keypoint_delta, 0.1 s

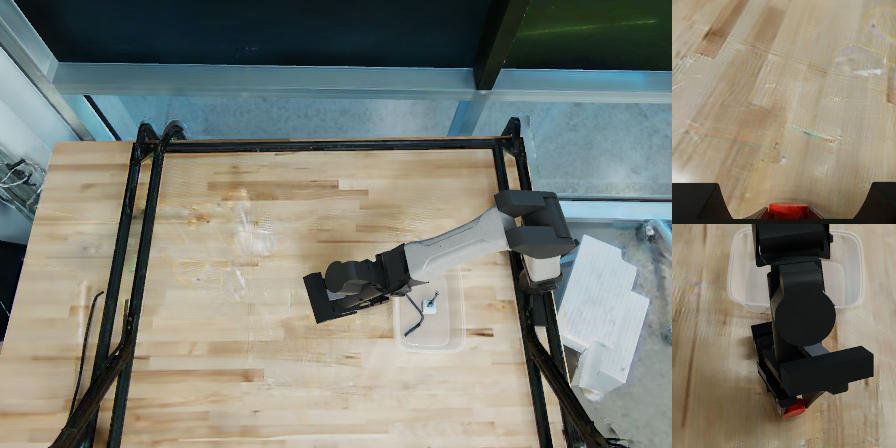R -14 1048 267, -66 75 -10, -30 -15 94, 32. Camera 1076, 0 92 40, 100 0 0

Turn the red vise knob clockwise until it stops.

R506504482477492562489477530
